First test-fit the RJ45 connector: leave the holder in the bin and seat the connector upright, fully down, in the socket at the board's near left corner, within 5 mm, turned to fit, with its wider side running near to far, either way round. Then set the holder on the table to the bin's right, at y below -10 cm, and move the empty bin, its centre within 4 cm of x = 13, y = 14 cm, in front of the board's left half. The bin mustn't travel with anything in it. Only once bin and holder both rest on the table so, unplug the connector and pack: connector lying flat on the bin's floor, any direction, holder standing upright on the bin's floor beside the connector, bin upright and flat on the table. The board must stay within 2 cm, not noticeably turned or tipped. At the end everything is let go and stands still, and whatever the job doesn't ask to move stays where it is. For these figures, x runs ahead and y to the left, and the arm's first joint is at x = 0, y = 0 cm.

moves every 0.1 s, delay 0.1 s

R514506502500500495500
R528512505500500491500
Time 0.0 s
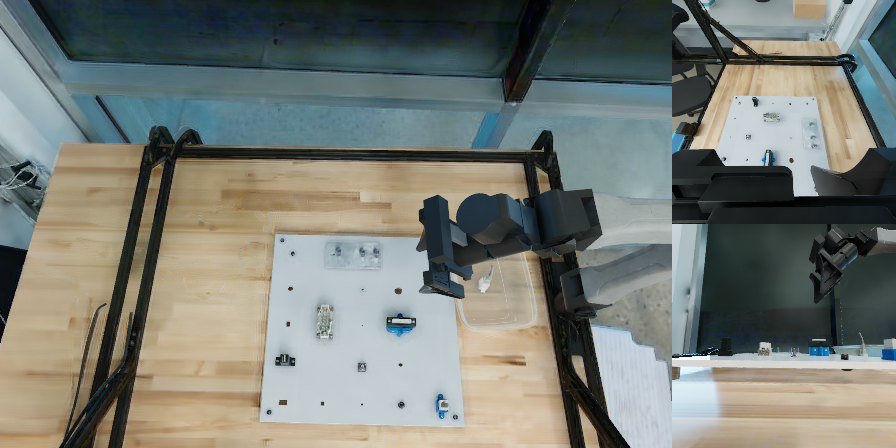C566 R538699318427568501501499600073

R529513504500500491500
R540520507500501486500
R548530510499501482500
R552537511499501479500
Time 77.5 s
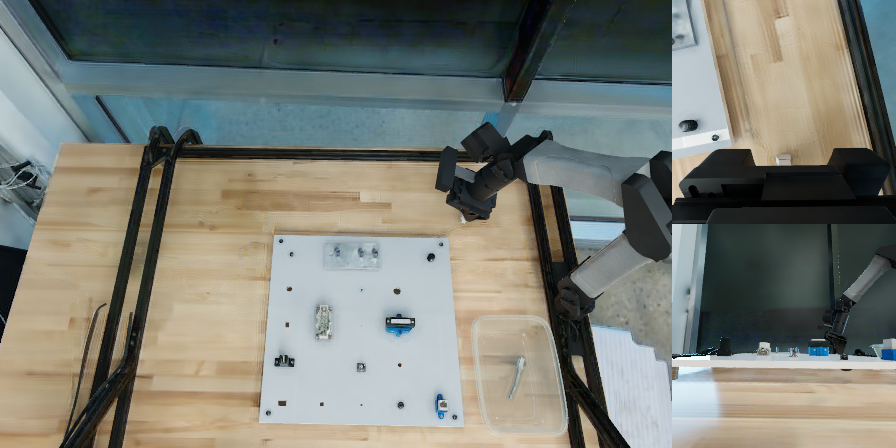C566 R577750370467594507524501597035

R497500499500498500464
R498500499500498500464
R498500499500498499479
R498500499500498499485
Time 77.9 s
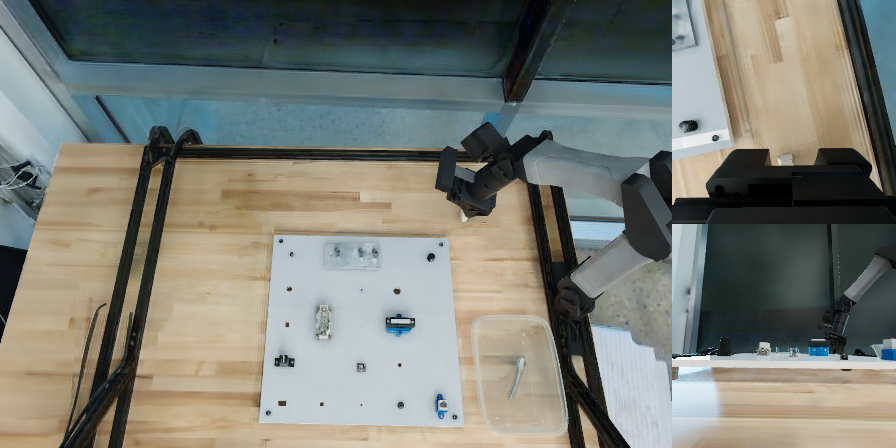C566 R577750370467594507524501597016

R498500499500498499485
R498499499500499500485
R498499499
hold
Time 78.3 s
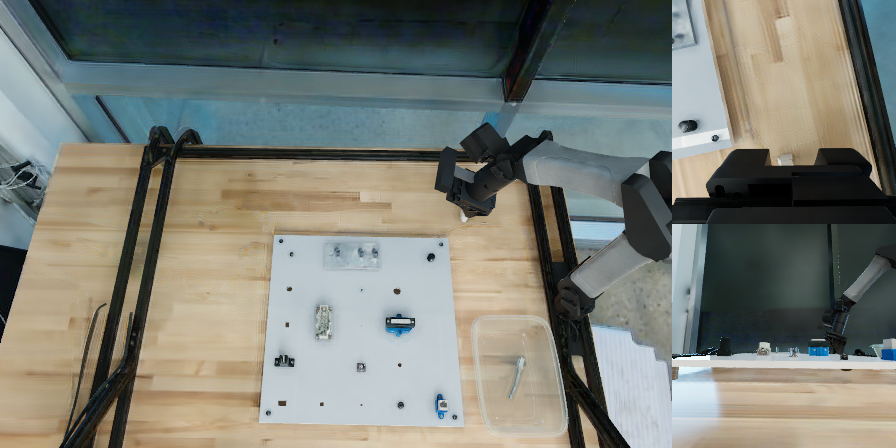C566 R577750370467594507523501597016

hold
hold
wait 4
R503492496498500499490
R507484491496500497490
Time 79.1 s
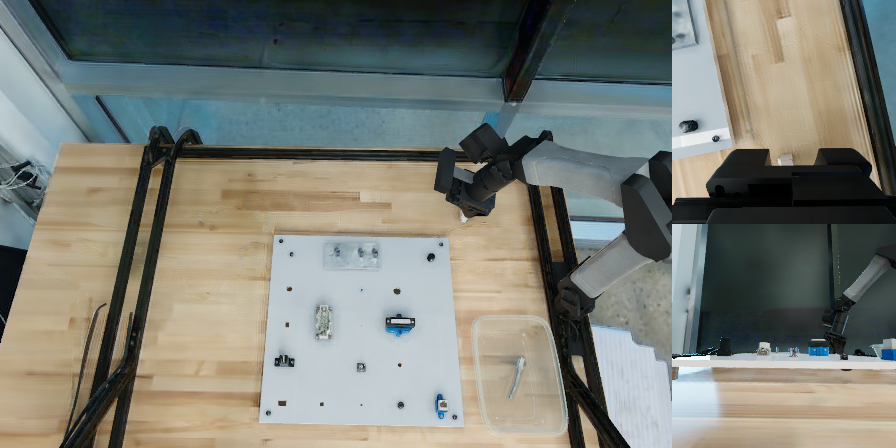C566 R576750370467594507523501597016

R508467492496500497490
R508452495498502497490
R508444488500503498490
R510442477502505499490
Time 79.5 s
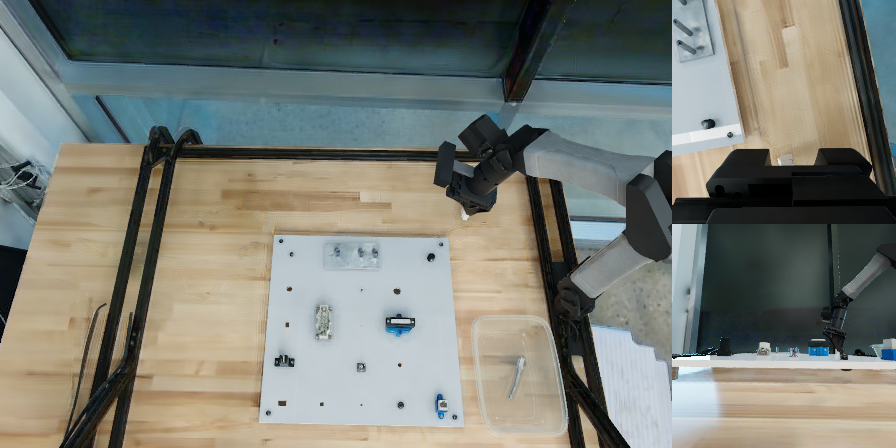C566 R575738368467594504522504598016

R513456461502505498490
R516472453502506498490
R517486459502507497490
R522496459501508495490
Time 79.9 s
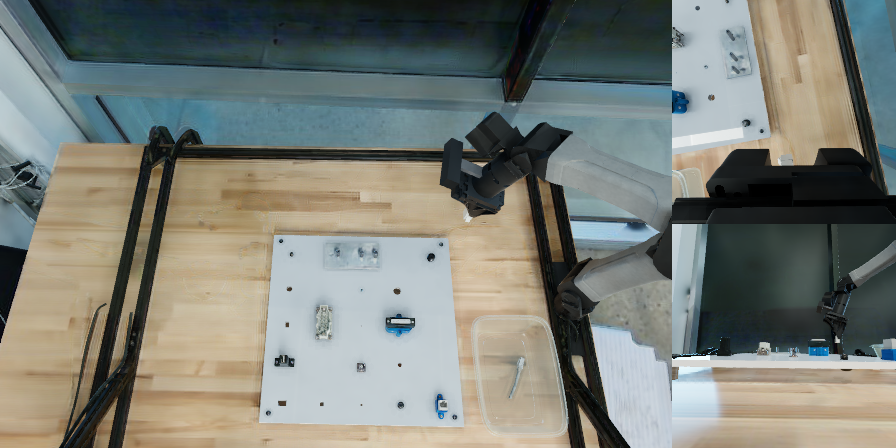C566 R573729355463593504520504598016

R524499460502508493490
R523499461503508494490
R523497461504508495490
R522498462504509495490
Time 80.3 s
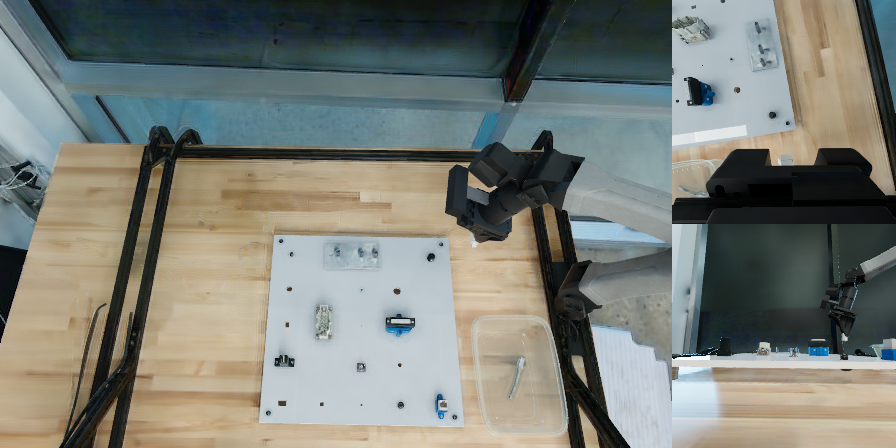C566 R574728342464593503519504598016

R522499465504509495490
R521501465504507496490
R521501466504506496490
R519501468504505497490
